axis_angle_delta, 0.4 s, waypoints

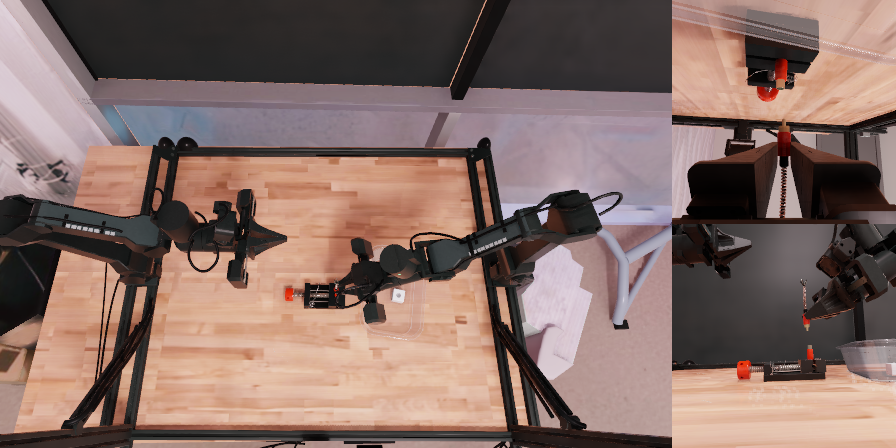R 419 60 110, 84 11 -53, -15 99 -3, 10. Camera 472 308 1046, -4 -40 -92, -100 1 5

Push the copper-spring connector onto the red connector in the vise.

position: -0.6 -0.3 -1.2; rotation: 0.74 -0.57 -0.37 2.7; gripper: 0.0
